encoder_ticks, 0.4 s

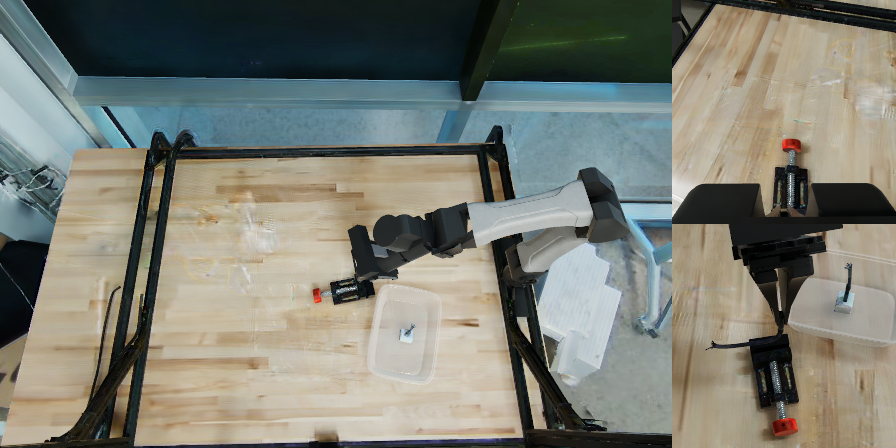R joints 4 83 62 -23 -6 -7, 383 38 155, 71 16 -68, 23 -97 2, 5. Camera 446 319 1074, -1 -40 -92, -100 1 0
2091,2994,2757,1790,1977,1968,5

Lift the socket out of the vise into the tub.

2241,3131,2954,1512,2098,2097,0
